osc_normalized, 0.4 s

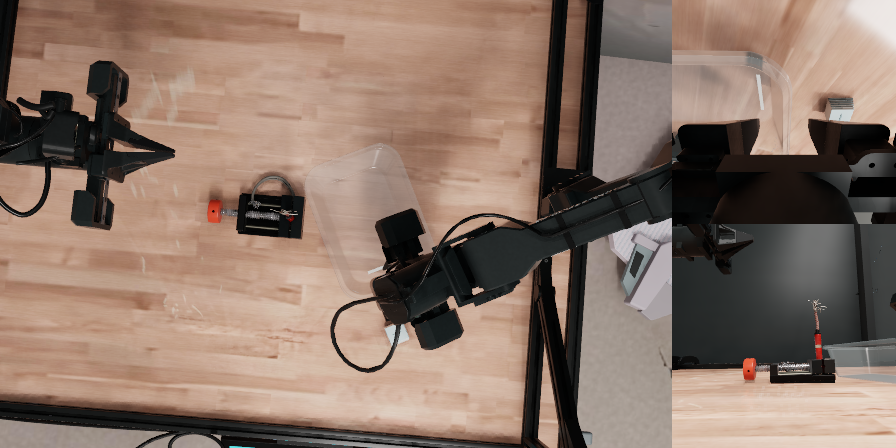R 249 135 57, 37 17 -91, -44 90 -1, 50. Camera 335 129 1054, 1 -7 -100, -100 -9 0

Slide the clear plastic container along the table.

[0.005, -0.005, -0.007, 0.004, 0.002, 0.001, -0.29]
